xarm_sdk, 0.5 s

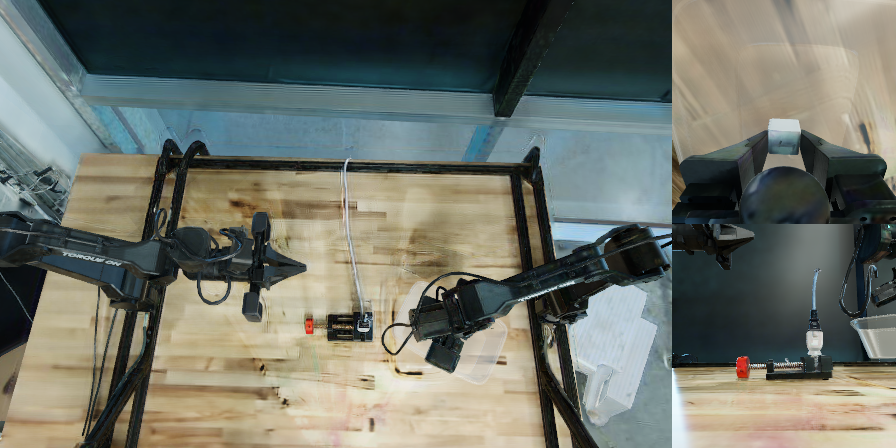R 233 62 55, -2 0 -100, 42 91 -1, 29. Camera 473 269 1082, 1 -40 -91, -100 -3 0
arm.set_servo_cartesian([233.4, 61.7, 54.6, -179.7, -0.9, 154.9])
arm.set_gripper_position(305)

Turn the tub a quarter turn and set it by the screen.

arm.set_servo_cartesian([227.1, 119.5, 54.4, -179.8, -0.9, 164.9])
arm.set_gripper_position(0)
